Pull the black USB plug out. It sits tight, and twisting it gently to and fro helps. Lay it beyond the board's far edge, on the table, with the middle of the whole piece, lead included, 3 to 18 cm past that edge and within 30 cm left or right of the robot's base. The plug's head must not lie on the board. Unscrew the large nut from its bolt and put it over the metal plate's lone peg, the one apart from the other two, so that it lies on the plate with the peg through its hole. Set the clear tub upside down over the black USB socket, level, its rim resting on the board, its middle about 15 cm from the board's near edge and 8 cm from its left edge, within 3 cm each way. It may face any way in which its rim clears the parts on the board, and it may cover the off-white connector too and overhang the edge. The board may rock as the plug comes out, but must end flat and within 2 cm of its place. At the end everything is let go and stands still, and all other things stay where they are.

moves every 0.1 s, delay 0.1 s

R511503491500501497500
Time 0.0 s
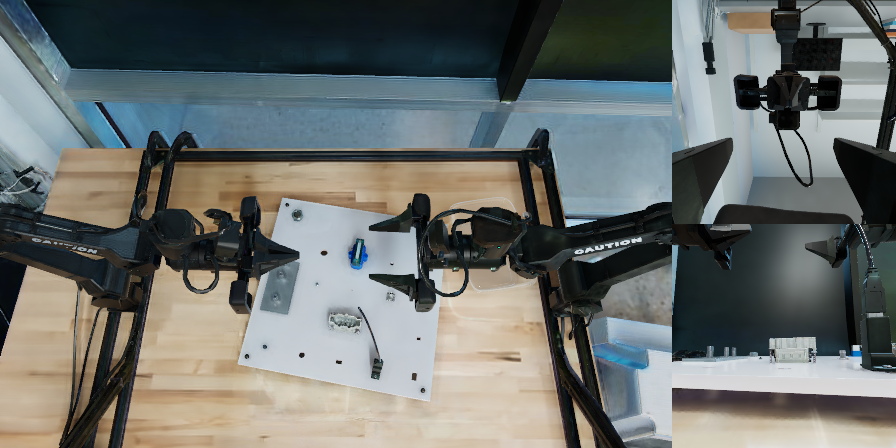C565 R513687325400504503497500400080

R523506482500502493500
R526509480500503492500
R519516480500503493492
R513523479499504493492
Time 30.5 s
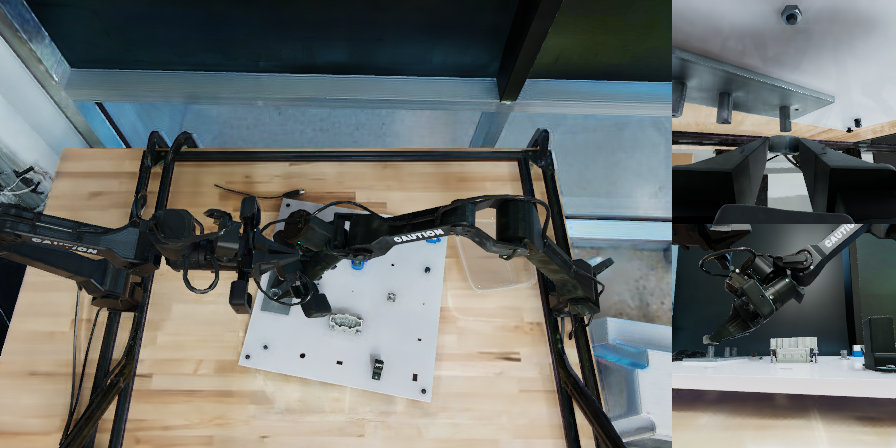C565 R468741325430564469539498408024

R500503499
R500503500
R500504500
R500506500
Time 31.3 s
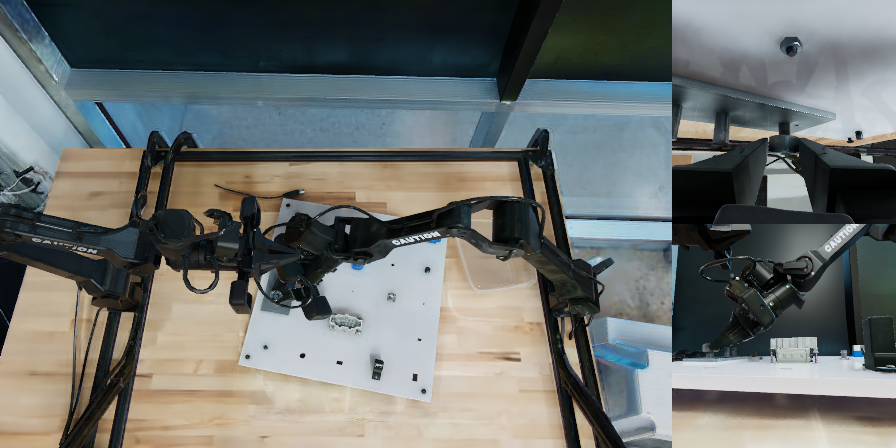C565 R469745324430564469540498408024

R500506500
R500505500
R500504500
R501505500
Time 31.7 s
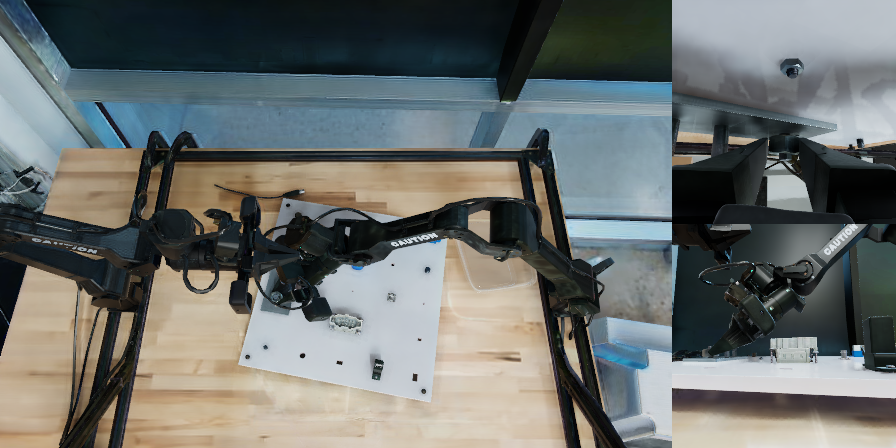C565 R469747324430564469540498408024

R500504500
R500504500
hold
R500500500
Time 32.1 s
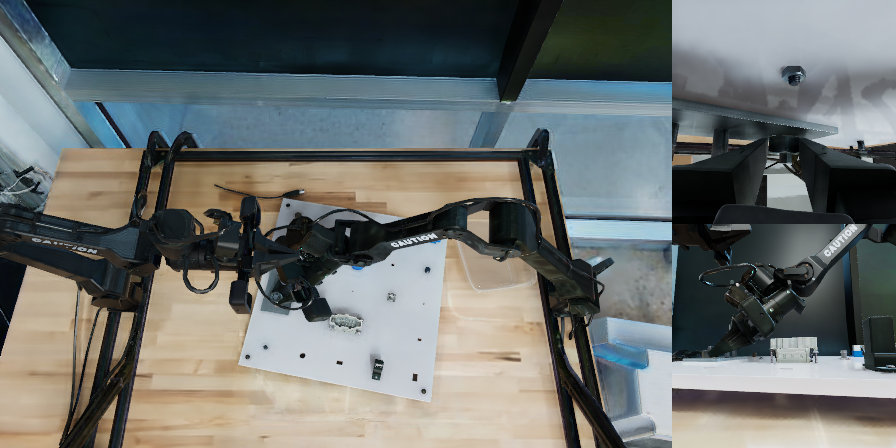C565 R468748324429563468540498408024

R500500500
hold
hold
hold
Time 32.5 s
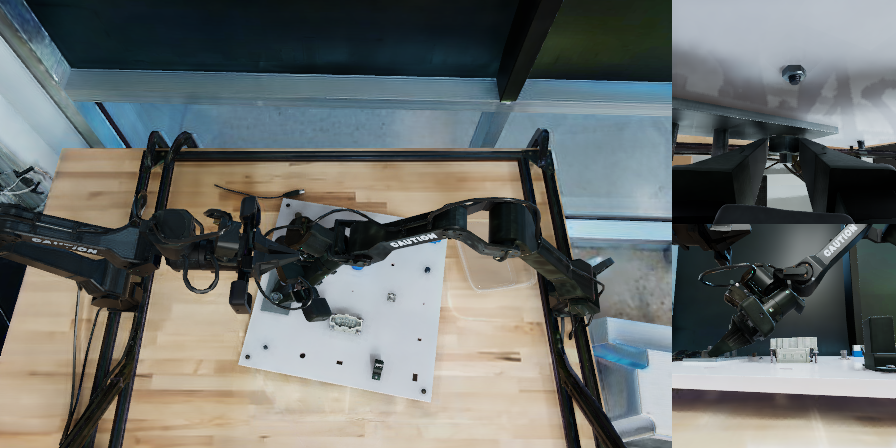C565 R468748324430564468540498408024

R500500500500500500514
R500499500500500500510
R502493501500500500516
R504485502500500501508
R514473506500500500508
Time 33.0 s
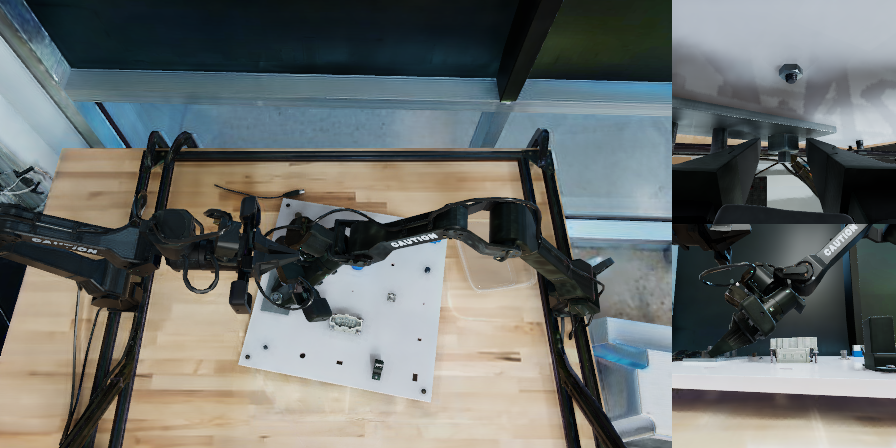C565 R469747324430564468540498408037

R521465510
R530478506502502497506
R535493500505504493505
R538502496506505491500
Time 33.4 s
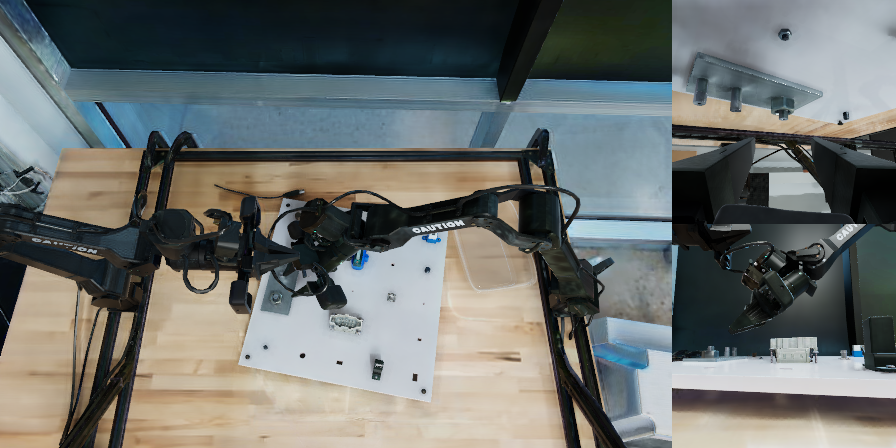C565 R478737327431566471538499408045

R537500497506506491506
R537499498506506491505
R537499498506505491500
R538499498506505492505
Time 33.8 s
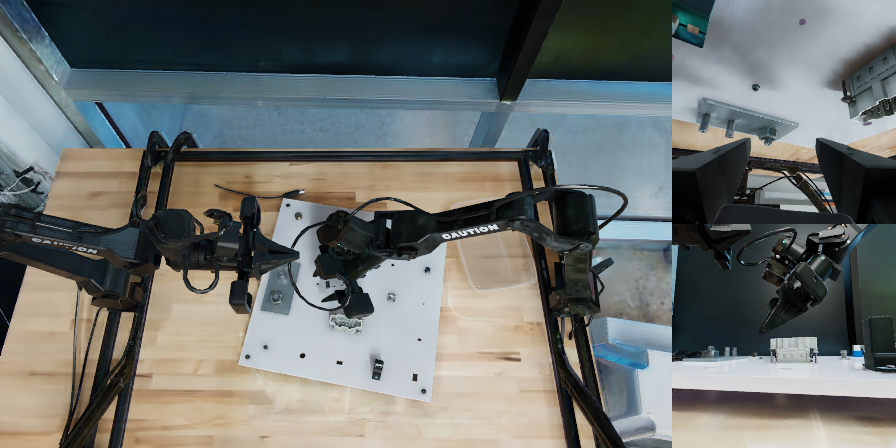C565 R493737326439577483531503405051

R538499498506505492505
R537499498506506492500
R537499499506506492506
R537498499506505493505
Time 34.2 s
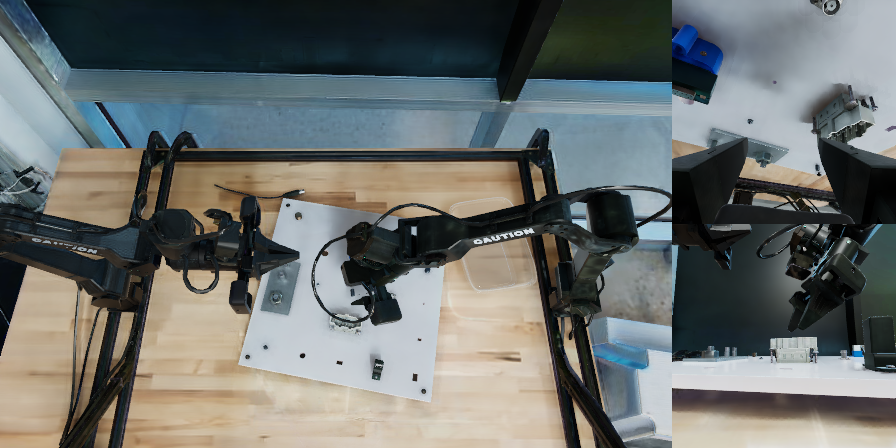C565 R508736325447585494525509404057

R537498499507505493500
R538499499507505493505
R538498500506505493505
R538500501506506493500
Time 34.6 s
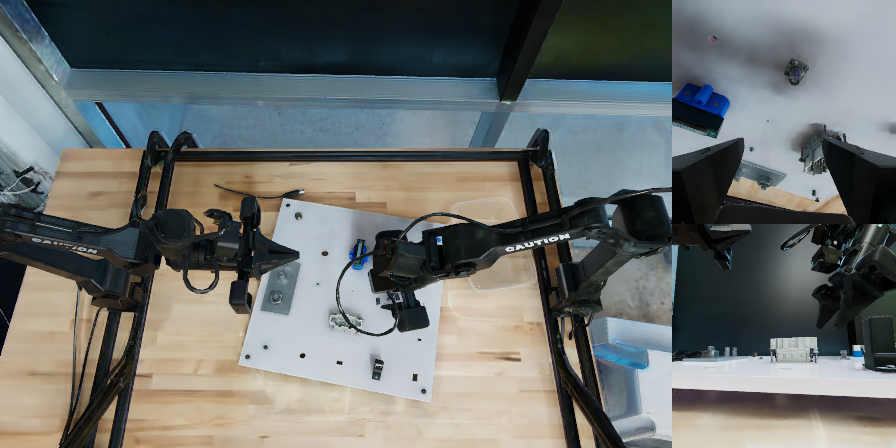C565 R523735325456589506520516403063

R537499501507505493506
R537499501507505493505
R537499502506505493500
R537500502506505494505
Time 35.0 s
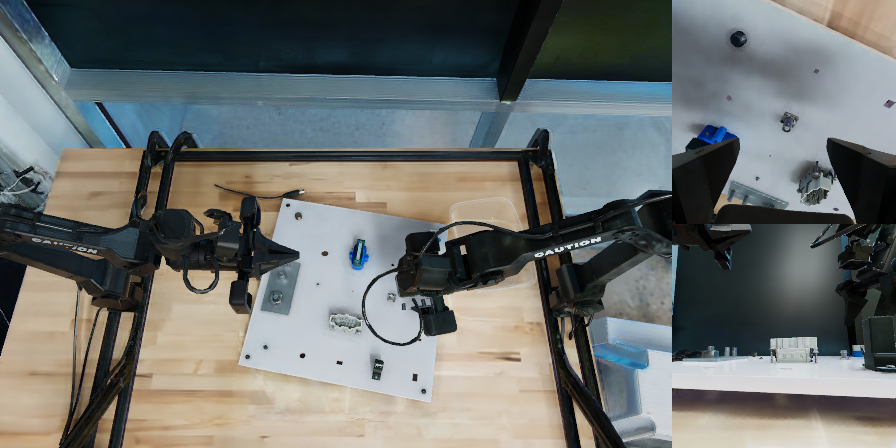C565 R538735325466592517515523404069

R538501502507504494505
R537501502507504494500
R537501502507504494506
R537501503507504494506
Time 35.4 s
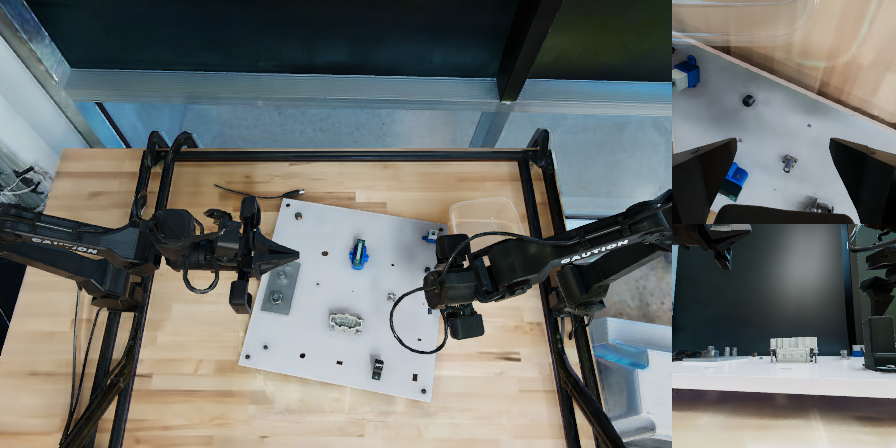C565 R553735326475593528512531406075

R537501504507504494500
R537502504507504494500
R537503504507504494500
R534503504507503495500
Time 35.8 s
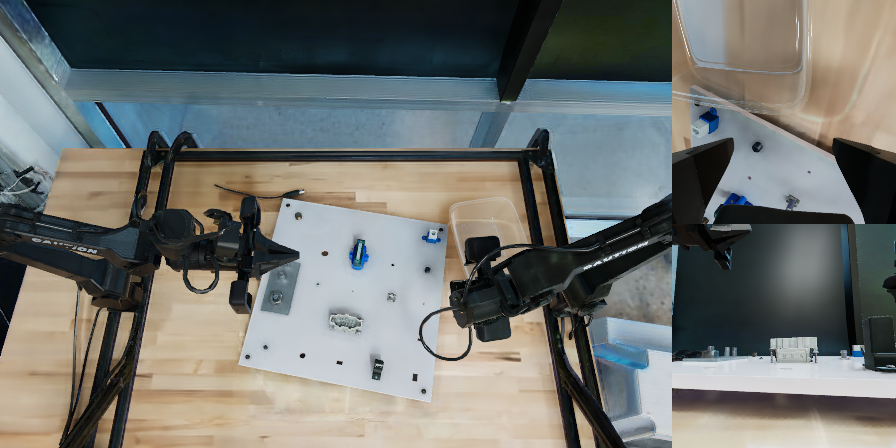C565 R568735327485591538510540409079

R522502503504502497500
R518502503503502497500
R517502503503502497500
R516502502503501498500
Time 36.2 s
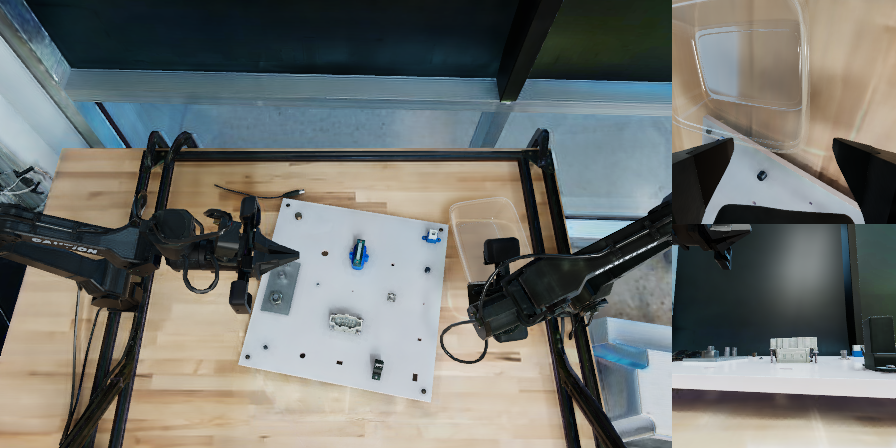C565 R577736328490589544509545411079

R514501502503501498500
R511501502
R509501502502501499500
R507501501
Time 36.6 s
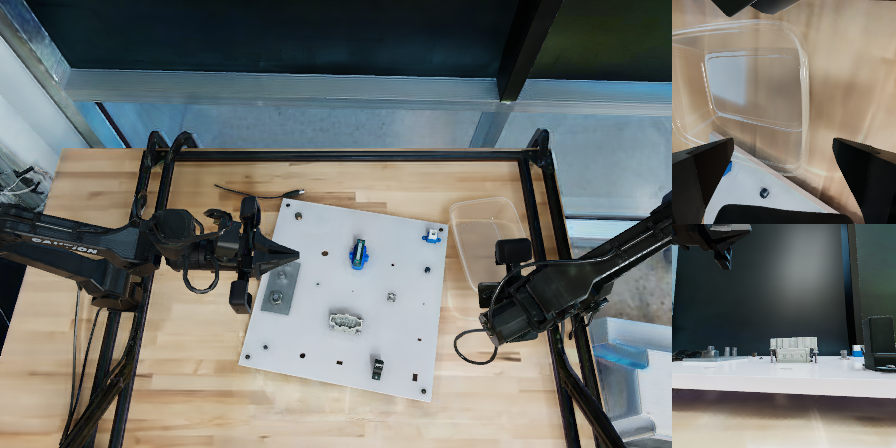C565 R582737329493588548509548413079

R507501501501501498500
R507501501
R506501501501501499500
R506501501
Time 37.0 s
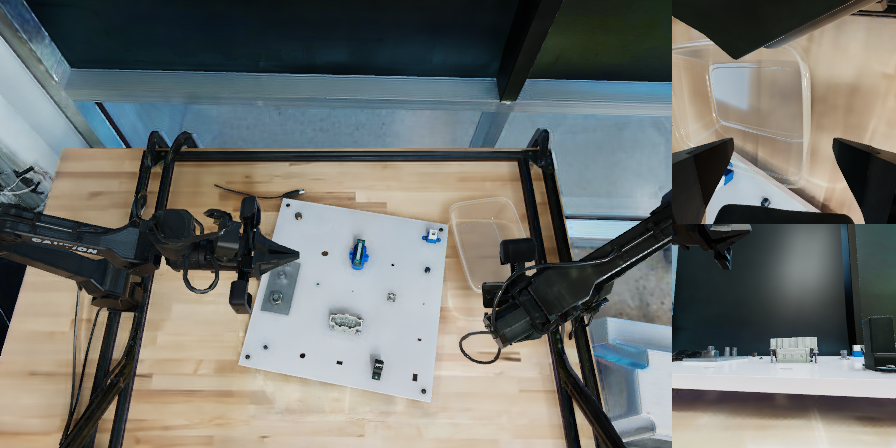C565 R584737330495587550509550414079

R504500501
R501500500
hold
hold
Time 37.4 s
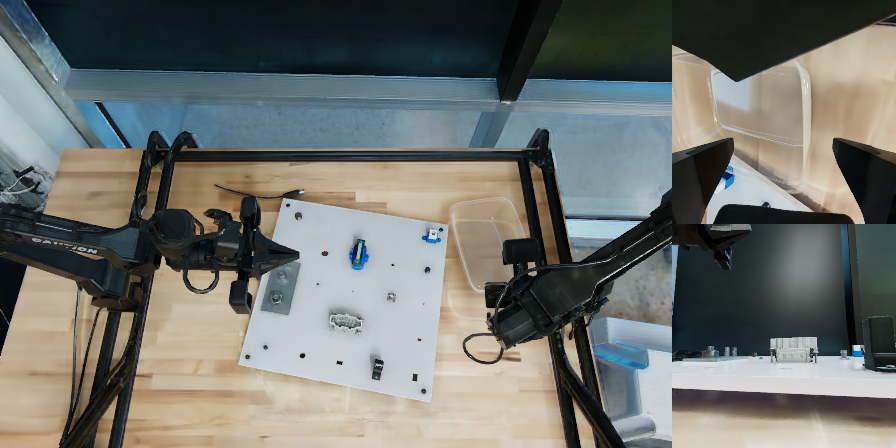C565 R586737330496586550509550414079

R499506503
R499513506
R500510505
R499509504500500500493
R499510505500500500493
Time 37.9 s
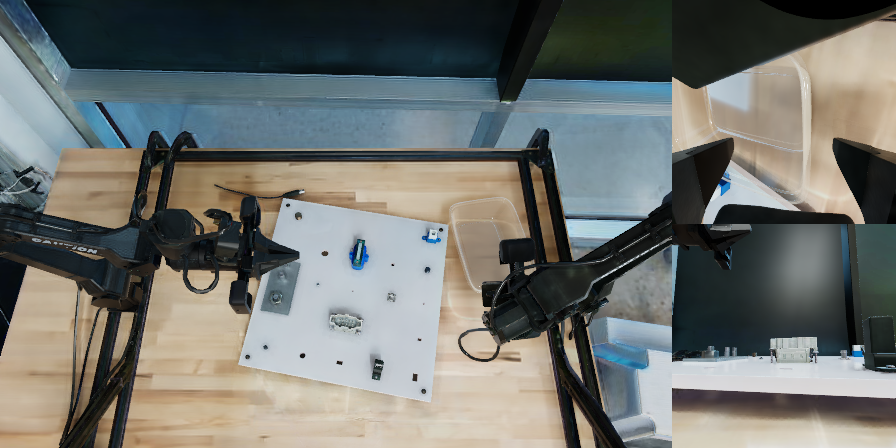C565 R585741332496586550509550414078

R500510506500500500495
R500506503
R500504502500500500495
R499505502500500500495
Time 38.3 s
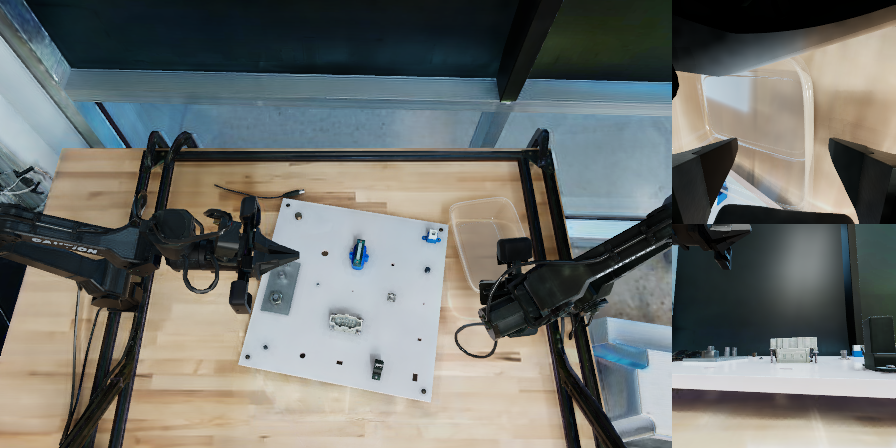C565 R585744334496586550509550414071

R499506503
R499506502
R500505503
R500505502
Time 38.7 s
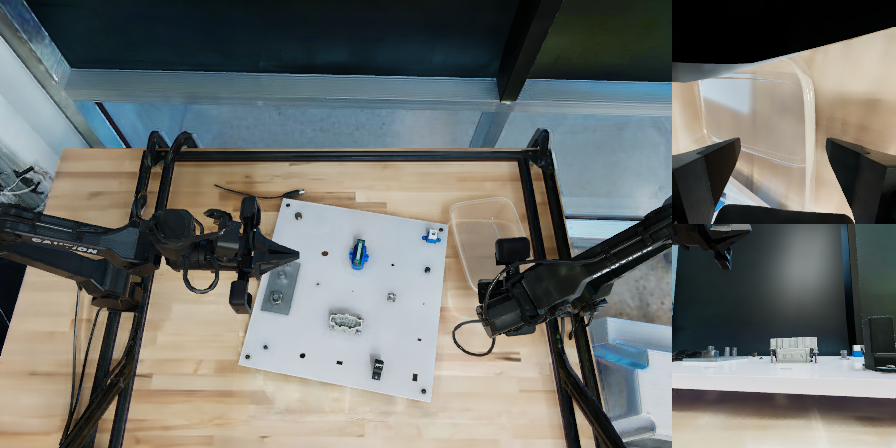C565 R585746335496586550509550414068

R500503501500500500460
R500501500500500500460
R500500500500500500460
R500500500500500500464
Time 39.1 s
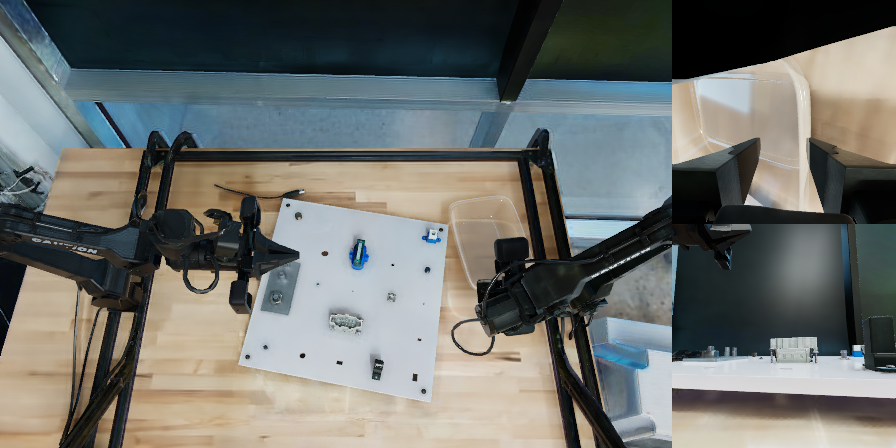C565 R585747335496586550510550414030

R500500500500500500476
R500500500499500500492
R499500500499500500495
R500500500500500500495
